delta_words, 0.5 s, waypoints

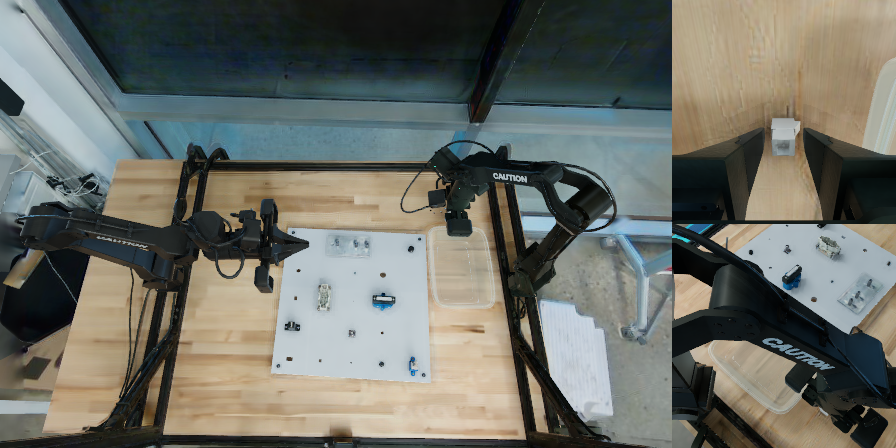R 317 1022 487, 0 100 -1, -3 -1 -100, 31. Camera 1047, -1 91 41, 100 1 0

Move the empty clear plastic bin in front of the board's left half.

R left 1 up 43 near 4 tipnear 4 open 1
